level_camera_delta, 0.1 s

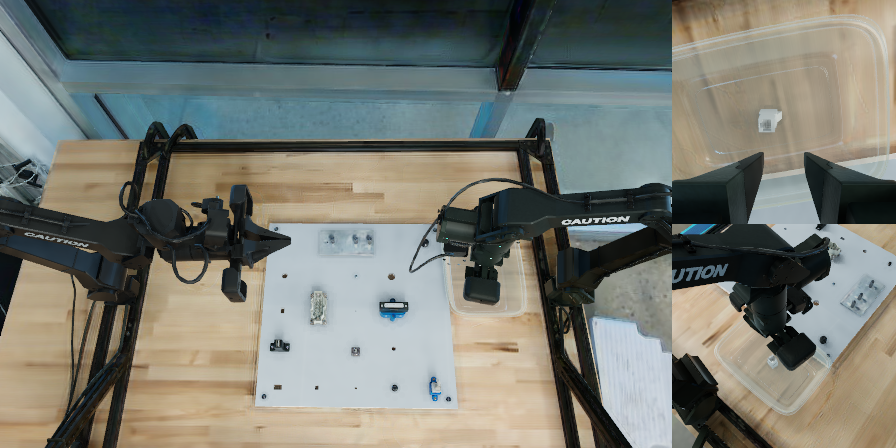R 262 934 340, 0 100 0, -20 0 -98, 34. Camera 1013, -2 90 43, 100 2 0

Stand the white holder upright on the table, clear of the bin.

R501507506501501500501
